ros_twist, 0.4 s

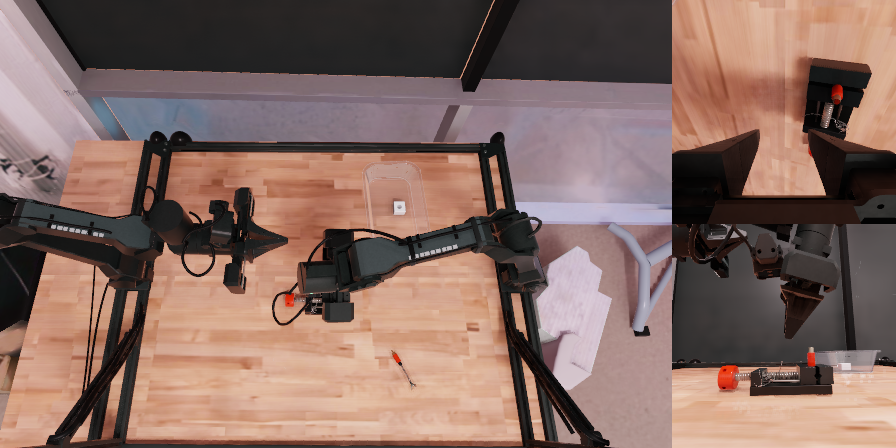R 448 14 91, 25 -26 -93, 0 96 -27, 47. Camera 478 299 1037, -4 -40 -92, -100 1 4

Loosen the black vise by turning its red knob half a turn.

twist: {linear: {x: 0.079, y: 0.084, z: -0.013}, angular: {x: -0.10, y: -0.11, z: 0.01}}
gripper: {position: 0.048}
